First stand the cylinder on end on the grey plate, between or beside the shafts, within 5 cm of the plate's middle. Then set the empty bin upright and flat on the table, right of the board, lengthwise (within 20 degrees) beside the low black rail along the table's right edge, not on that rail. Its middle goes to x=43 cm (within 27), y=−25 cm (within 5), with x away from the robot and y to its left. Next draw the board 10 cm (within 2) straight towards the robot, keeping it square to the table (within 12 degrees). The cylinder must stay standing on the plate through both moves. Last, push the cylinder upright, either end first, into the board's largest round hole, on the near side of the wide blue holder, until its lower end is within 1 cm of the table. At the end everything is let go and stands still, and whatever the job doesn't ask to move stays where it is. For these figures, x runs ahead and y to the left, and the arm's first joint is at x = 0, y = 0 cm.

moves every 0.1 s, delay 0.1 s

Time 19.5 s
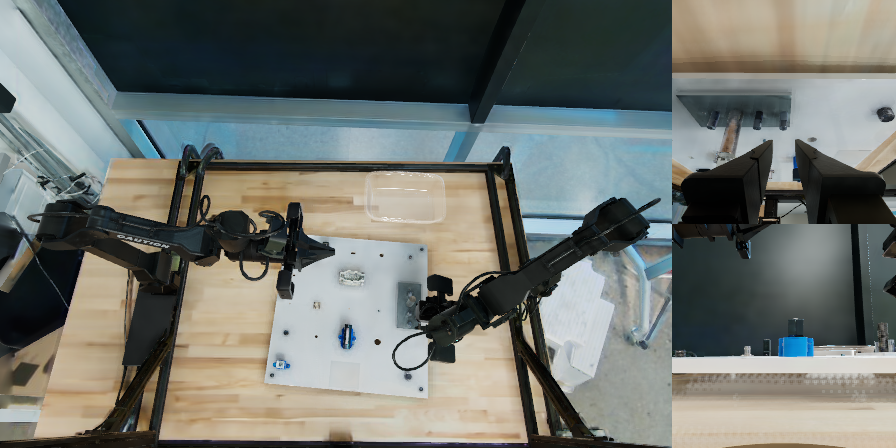C566 R550748299451587505491500400020

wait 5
R498506500
R495512501
R494518501
R493519500
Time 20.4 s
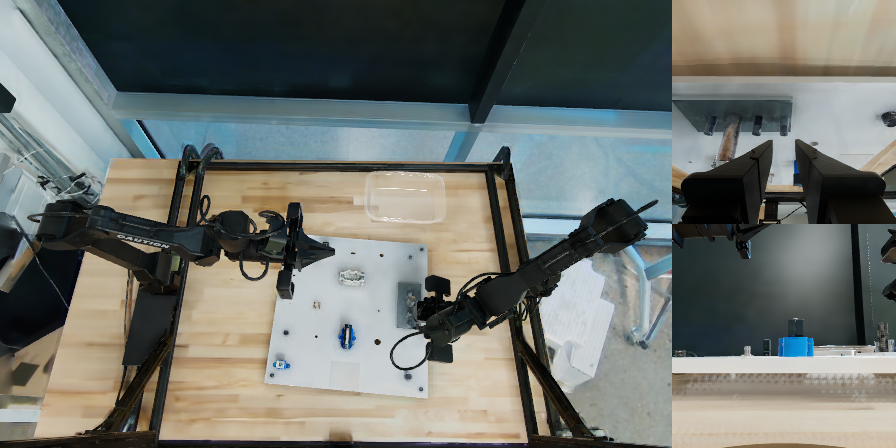C566 R549751299451587505491500400020

R495516500
R496511500
R499507501500500500480
R500503500500500500480
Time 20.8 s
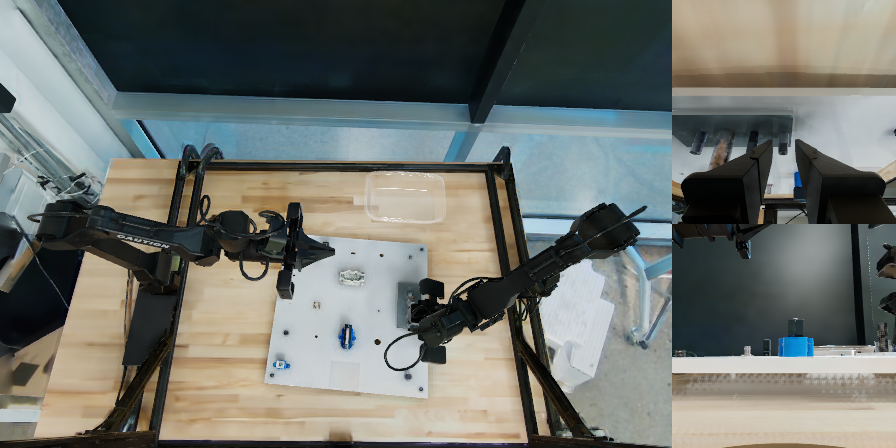C566 R547757299451587505491500400015

R500501501500500500491
R500500500500500500491
R501501500501500500491
hold
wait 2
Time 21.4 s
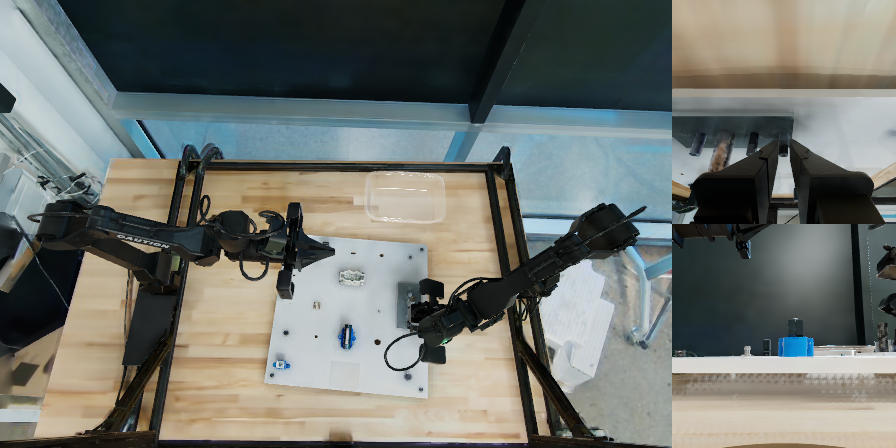C566 R547757299451587505491500400010

hold
R504501500
R508501500
R516501501
R520500501
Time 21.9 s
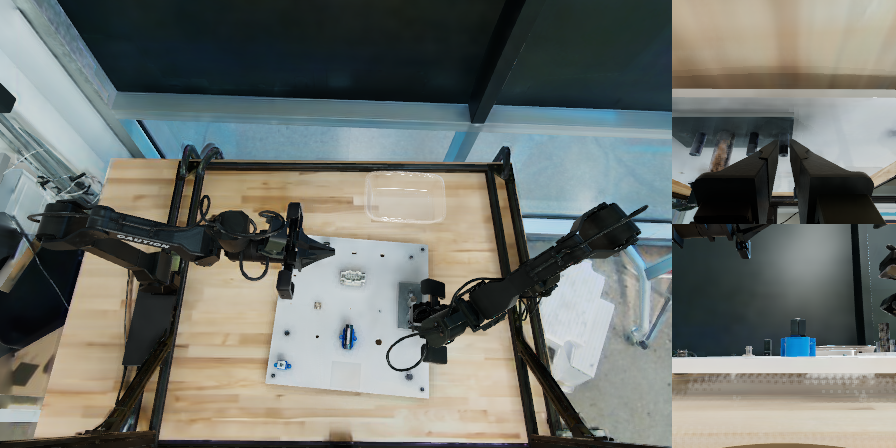C566 R547757299450586505491500400010

R524500501
R525500500
R526501501
R526501501
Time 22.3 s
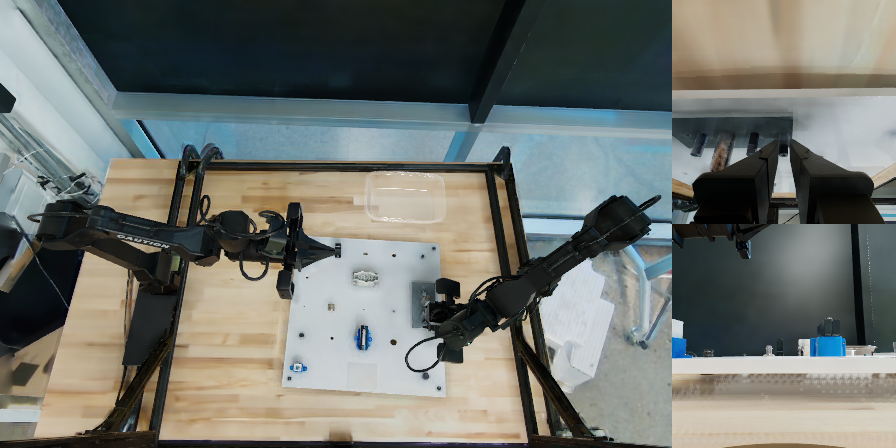C566 R557757300450586505491501400010

R525501501
R524500501
R521500501
R518501500
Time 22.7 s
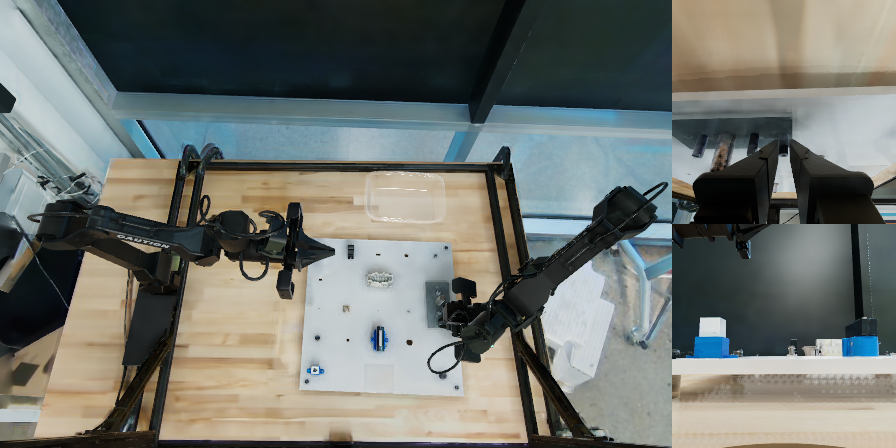C566 R567757300450586505491501400010

R514501500
R511500500
R506500500
R503500500
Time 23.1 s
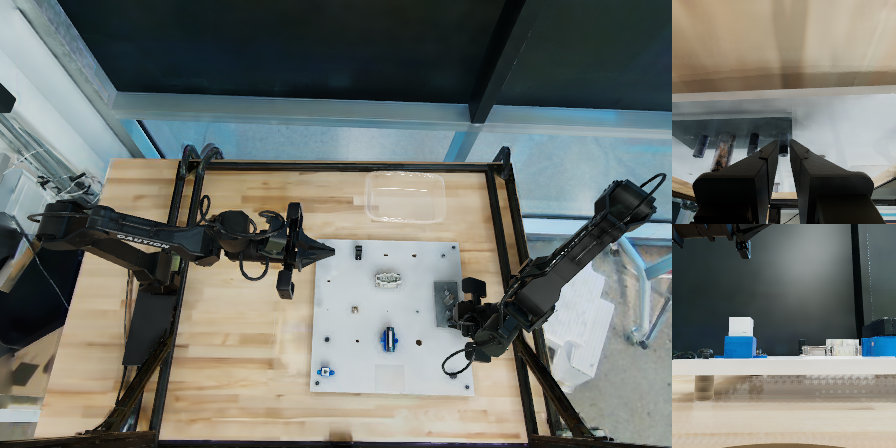C566 R571757300450586505491501400010

hold
hold
R500500501500499499514
R501501500500499499511
R501500500500500500509
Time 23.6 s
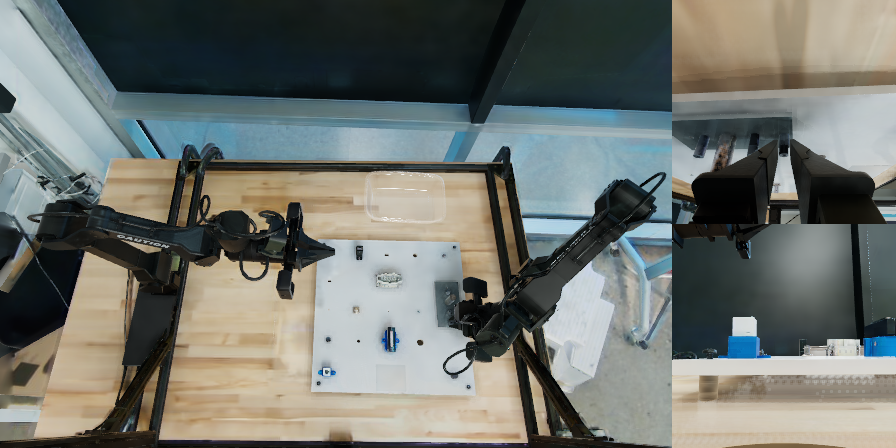C566 R572757300450587505492501400015

hold
R502491500
R505483500
R509472501
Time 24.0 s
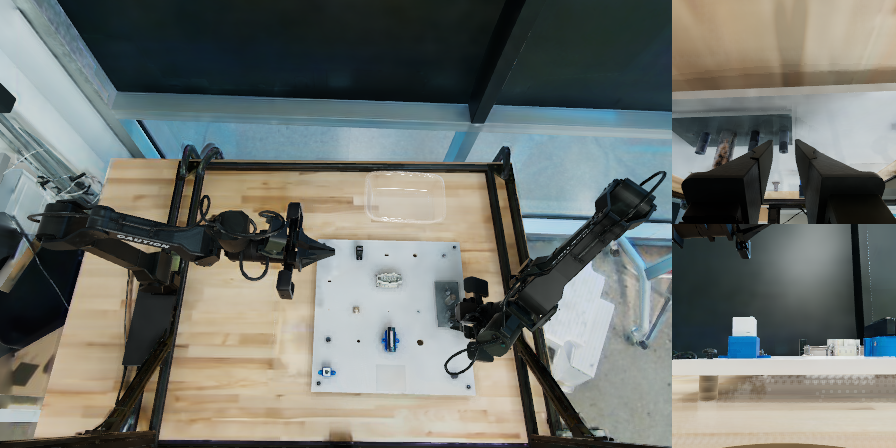C566 R573755300450587505492501400020

R512465504
R508470512500493500516
R504480520500486500516
R500490526501482500510
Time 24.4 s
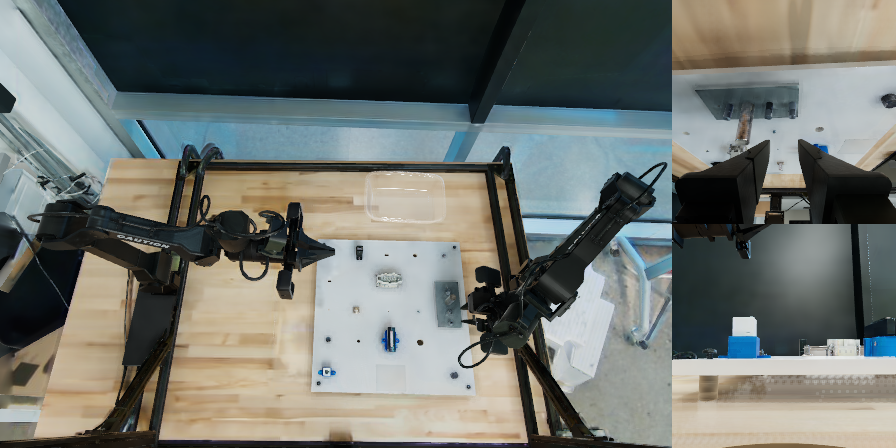C566 R576743303450586502496500400030

R498495528501481500500
R498498522500485500500
R499499515500489500500
R500500507500495500500
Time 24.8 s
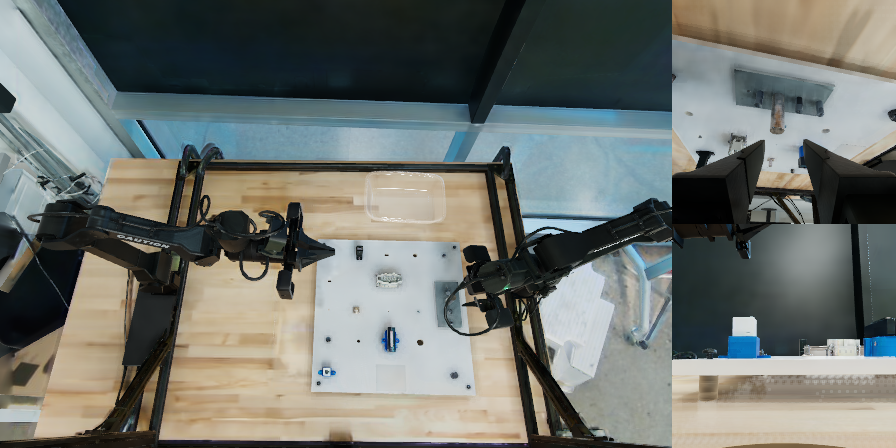C566 R575741313451587491519501402035

R500500502
hold
hold
hold
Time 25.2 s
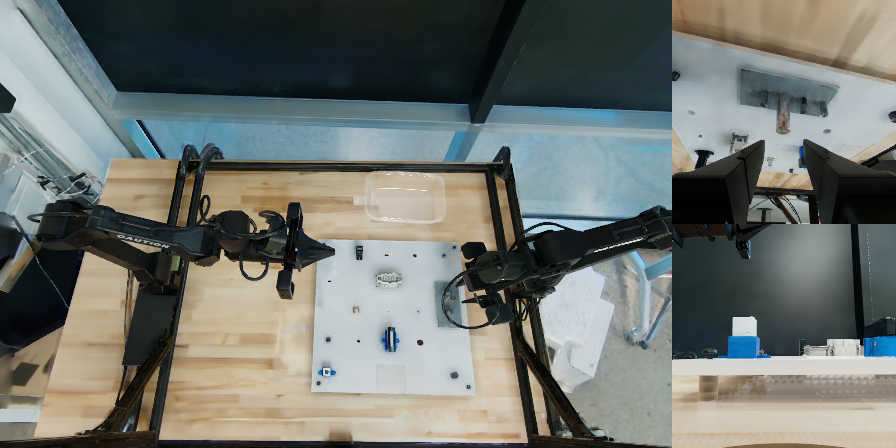C566 R575741314452587490522501402035

R497507499500500500495
R495513499500500500495
R494519499
R493519499
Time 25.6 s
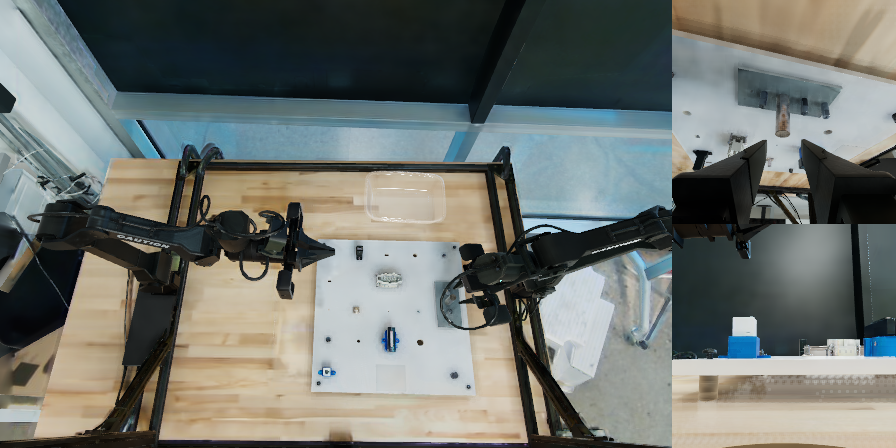C566 R574743314450586489522501402031

R494517499
R496513499
R498506499500500500469
R500503499500500500469
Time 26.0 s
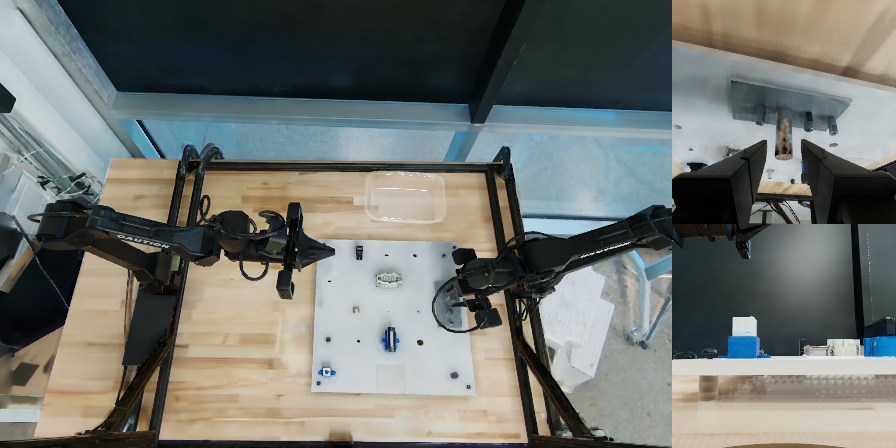C566 R572750314451587490521501402025

R500500500500500500482
R500500500500500500485
R501501500500500499485
R500501500500500499485
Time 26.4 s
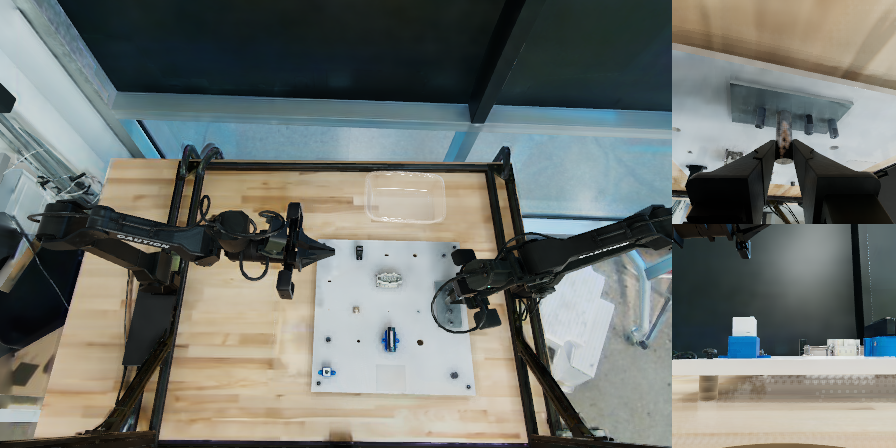C566 R572751314451587490521501402016

hold
hold
hold
R499490500
R499481500
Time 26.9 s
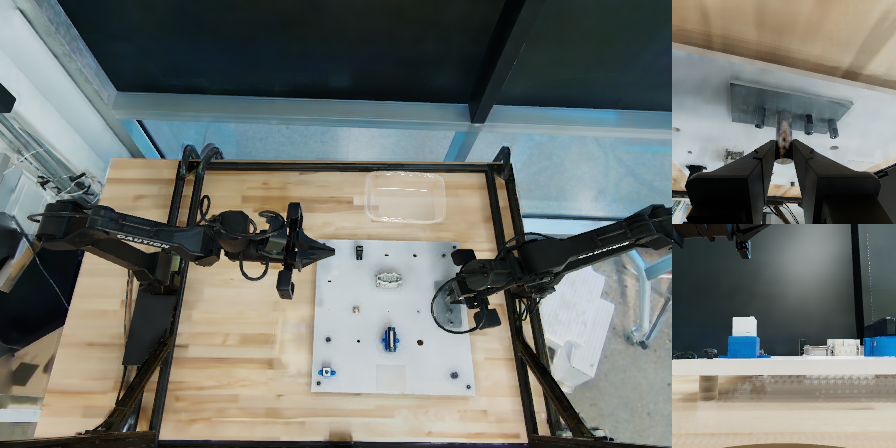C566 R572750314452587490521501402016

R490477489501500498490
R481478478503500495490
R471488465504500493490
R468501459505500490490
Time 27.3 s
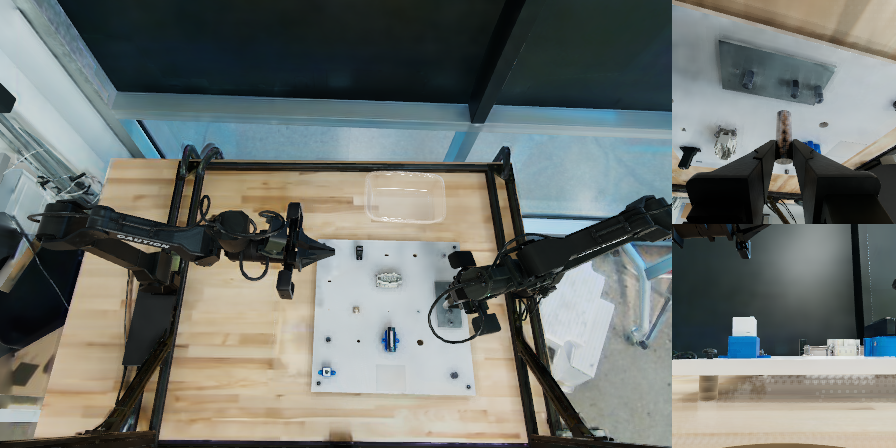C566 R567742307456589492522502402016

R470506460504500490490
R472505466504501491490
R480511476503501494490
R485516482502500497490
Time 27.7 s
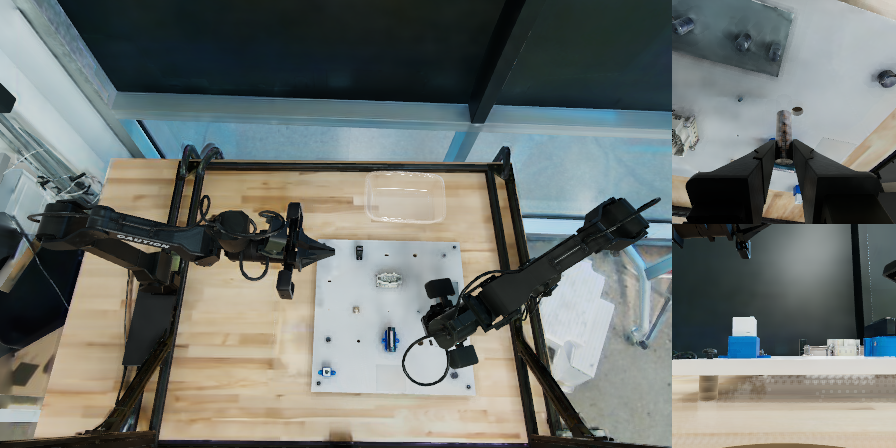C566 R556745293468595497522505403016

R492518491
R495515495
R499509498
R500503499
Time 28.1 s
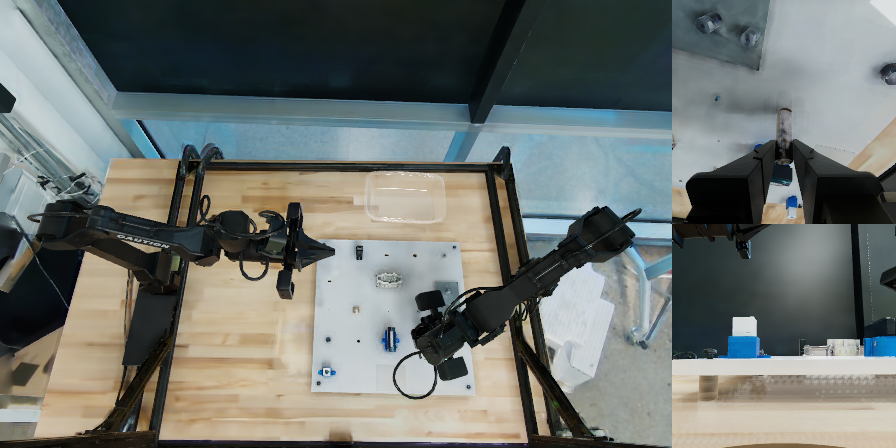C566 R553751289470596499523506403016

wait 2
R499502500
R500505500
R500506500
R500504500
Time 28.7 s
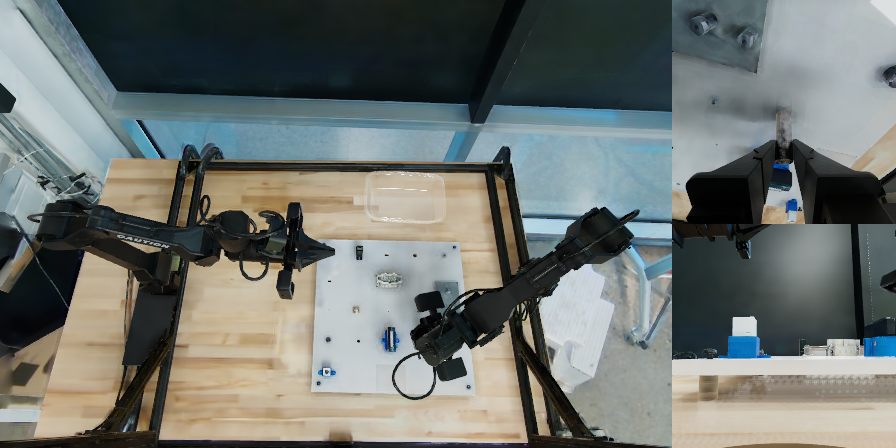C566 R553752289470596499523506403016

R499503500
R499503499
R498502499
R498503499
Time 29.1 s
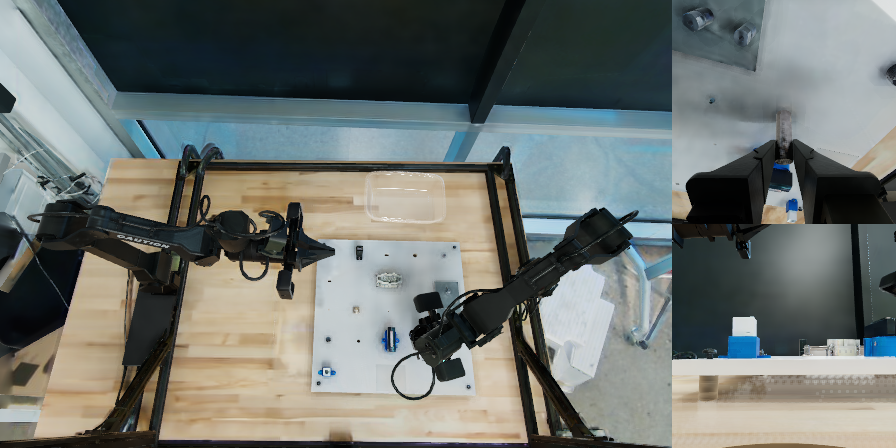C566 R552753289469595499523506403016

R498503499
R498501498
R500500499497500505490
R502500501494500511490
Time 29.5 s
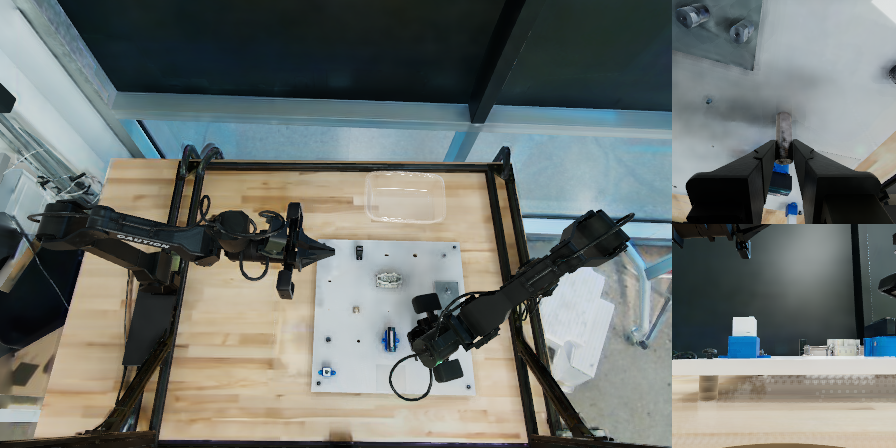C566 R551754289470595499522506403016

R504501502494500513490
R503501501494500512490
R503502501496500508490
R501502501497500504490
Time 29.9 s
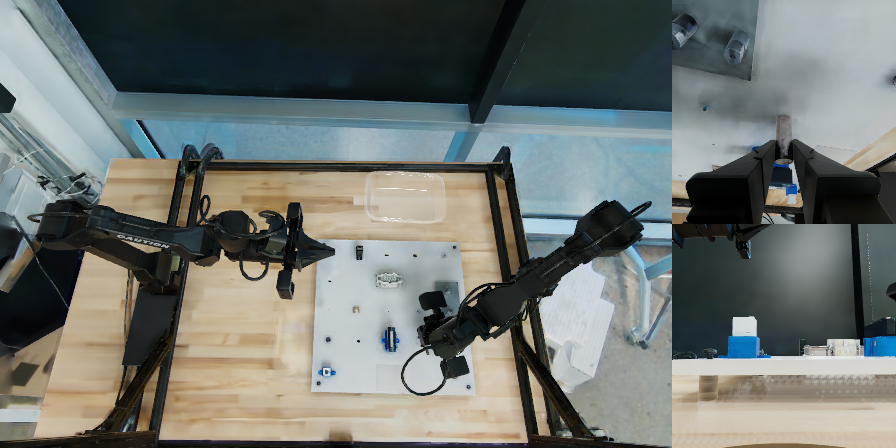C566 R553754289455589491522502403016

R500504500499500502490
R501505500
R501506500
R500506500
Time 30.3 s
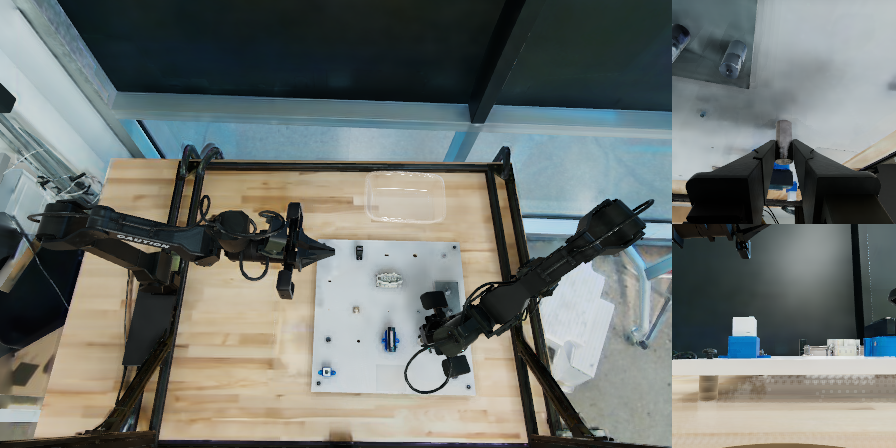C566 R553756289452587490522501402016

R500507500
R501505500
R500504500
R500506500
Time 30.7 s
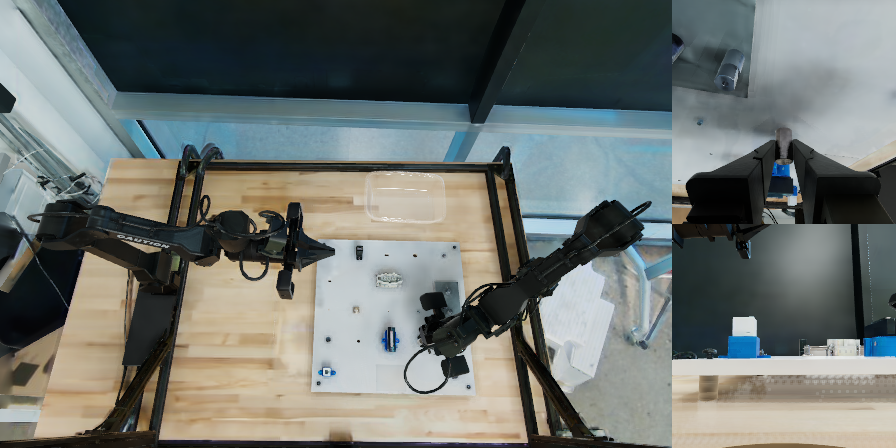C566 R553758289452587490522501402016

R500505500
R501503500
hold
hold
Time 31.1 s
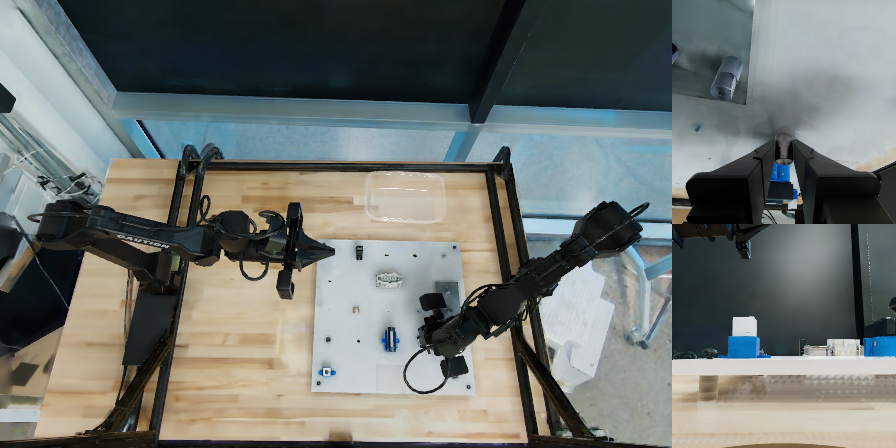C566 R553759289452587490522501402016

hold
R500501500500500501514
R500500500499500501510
R500500500499500500508
hold
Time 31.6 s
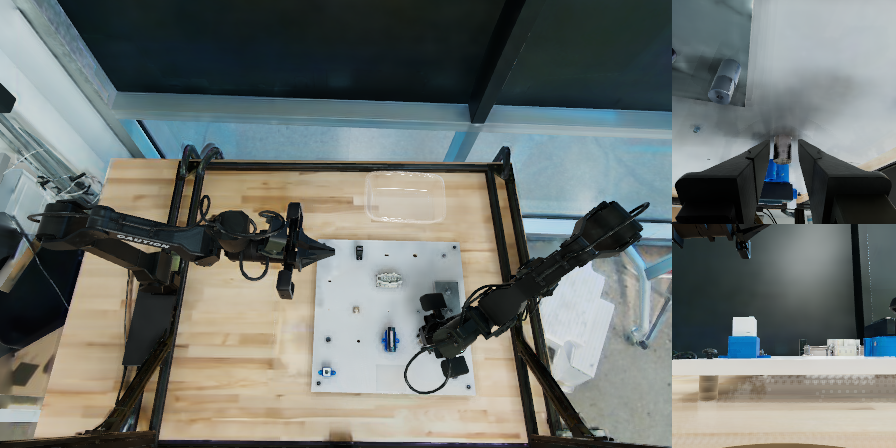C566 R553759289452587490522501402025

hold
hold
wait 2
R504490501500500500509
R508482501501500500509
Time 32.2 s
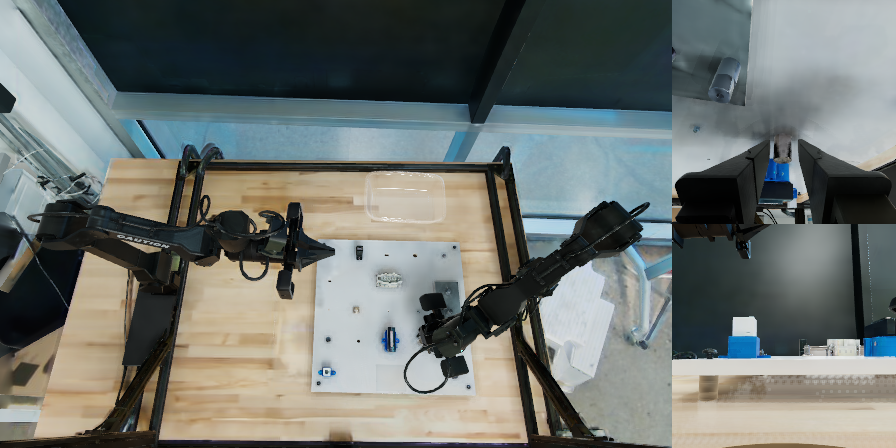C566 R553759289452587489522500402027

R513469502500500500532
R518461503500500500527
R520464504500500499516
R518468503
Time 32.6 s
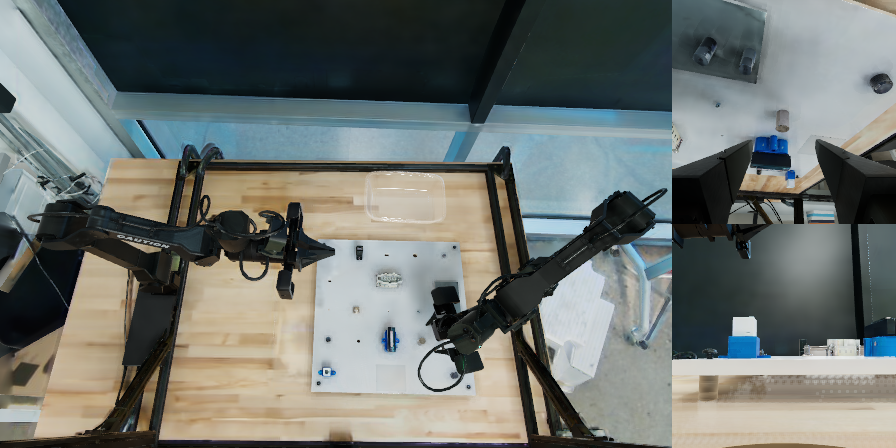C566 R559747290452587490522500403059

R514478503
R509484503
R504492501
R501497500
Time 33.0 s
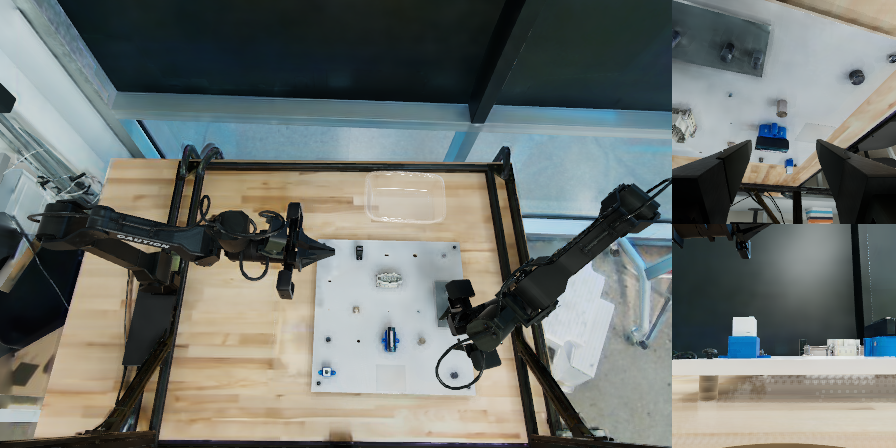C566 R564738291453587490522500403060

hold
hold
hold
hold
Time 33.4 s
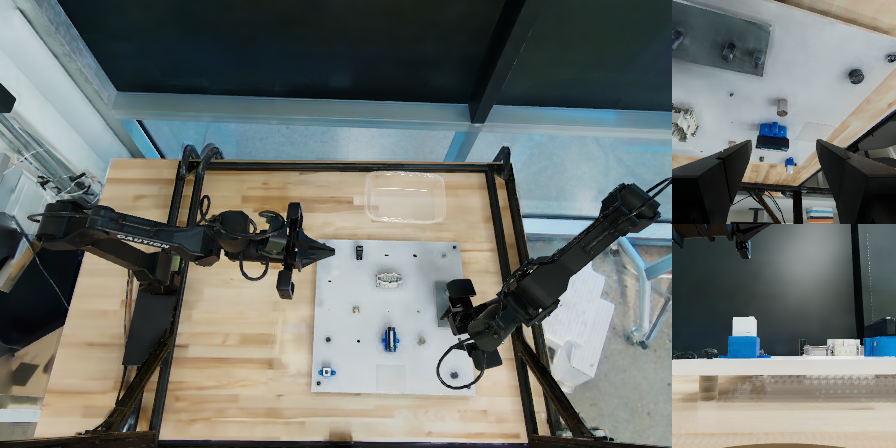C566 R564738291453587490522500402060

hold
hold
hold
hold
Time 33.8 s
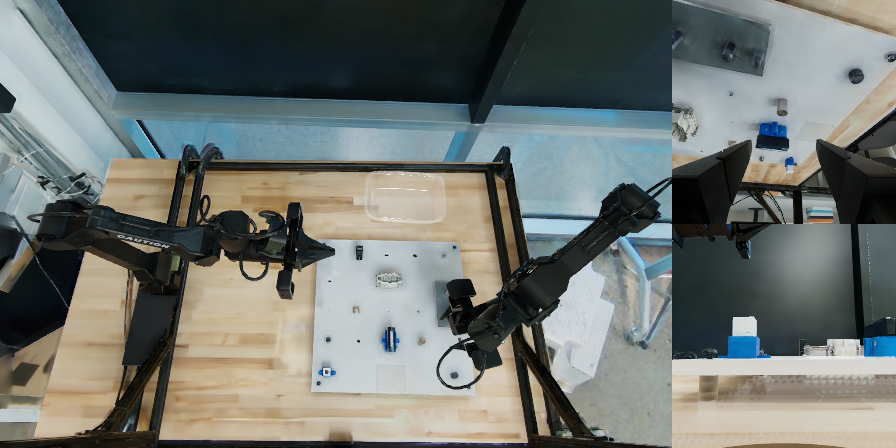C566 R564738291452587490522500402060

hold
hold
hold
hold
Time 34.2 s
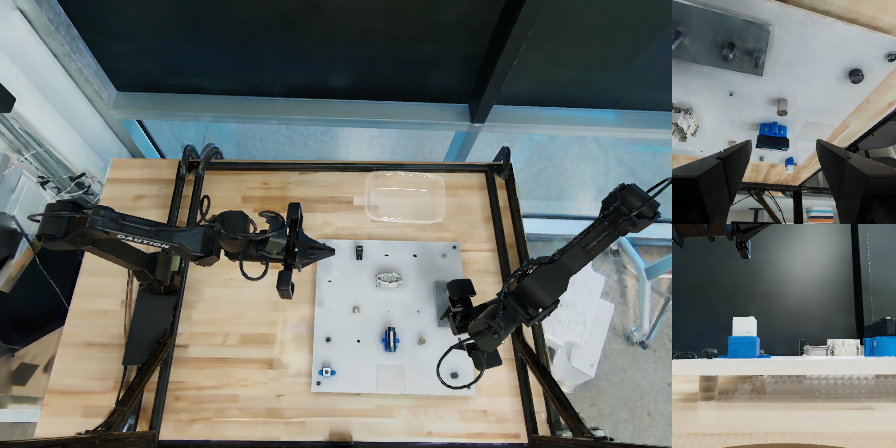C566 R564738291452587490522500402060

hold
hold
hold
hold
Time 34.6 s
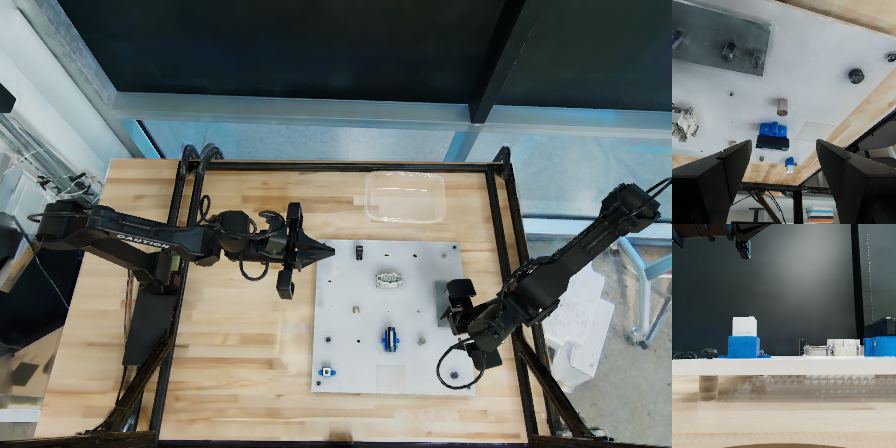C566 R564738291452587490522500402060

done
